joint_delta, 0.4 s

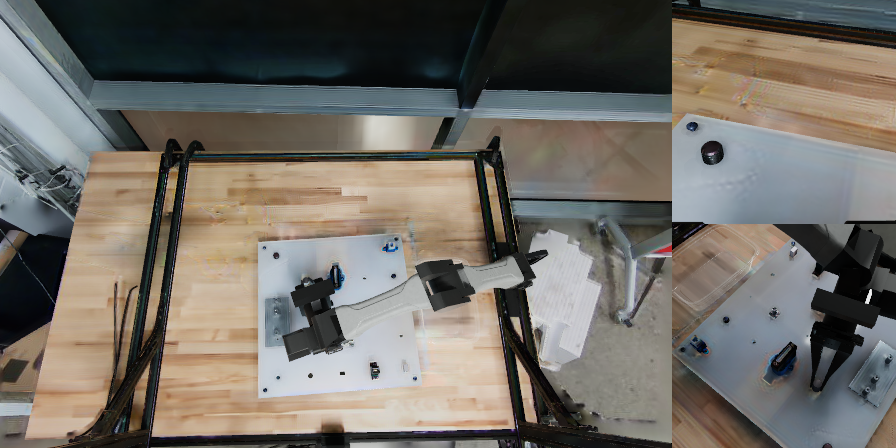R joints 18 148 124 -61 72 85, 524 19 40, 32 -89 -31, -94 -34 0, 15. Camera 471 268 1065, -2 -37 -93, -100 1 2

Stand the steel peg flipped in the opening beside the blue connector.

R499498503496499494524
